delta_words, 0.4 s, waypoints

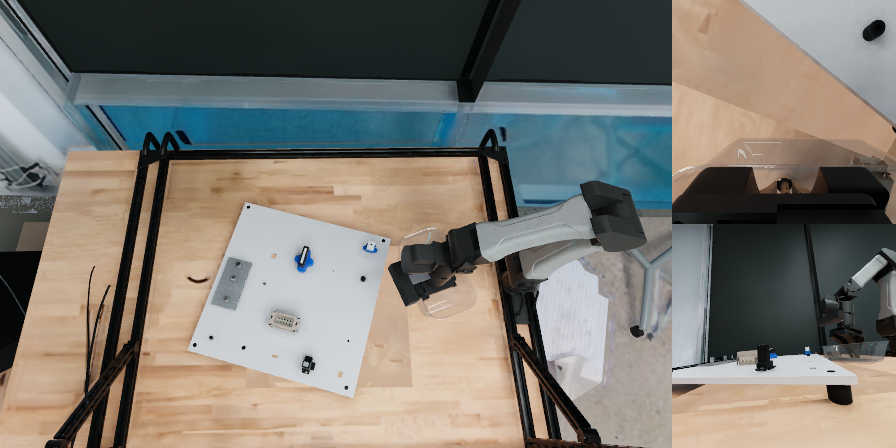R 250 1035 299, -18 98 -8, -37 1 93, 15. Camera 1057, 1 92 40, 100 -1 0

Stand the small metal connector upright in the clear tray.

R left 6 down 1 tipaway 1 cw 1 tipleft 1 close 15
